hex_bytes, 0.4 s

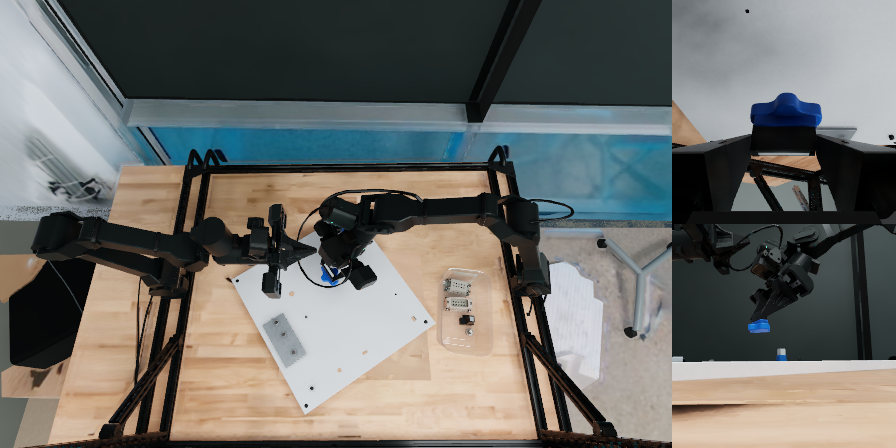R -27 903 304, -51 79 -33, 55 0 -84, 47. Camera 1028, -1 90 43, 100 1 0

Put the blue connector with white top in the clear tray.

95BA537198E0844956944
